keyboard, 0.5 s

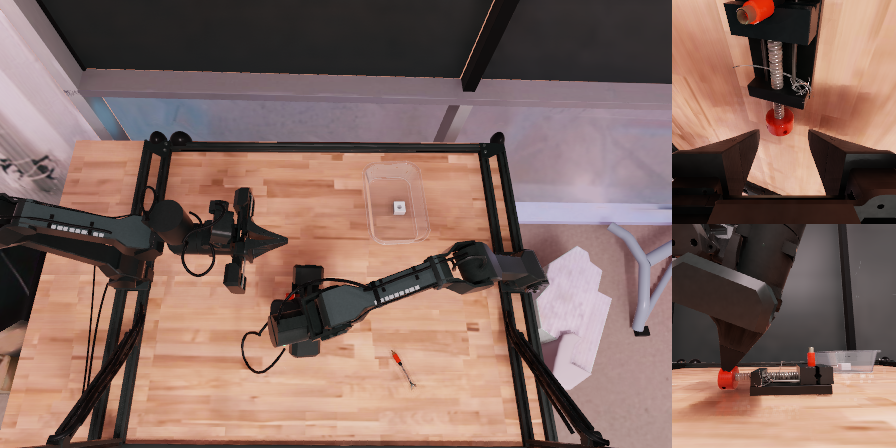R -43 987 229, -36 86 36, -3 37 -93, 47. Camera 1037, 4 92 40, 100 -4 0

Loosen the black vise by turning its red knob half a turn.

> a9 f19 w10 i9 e1 x10
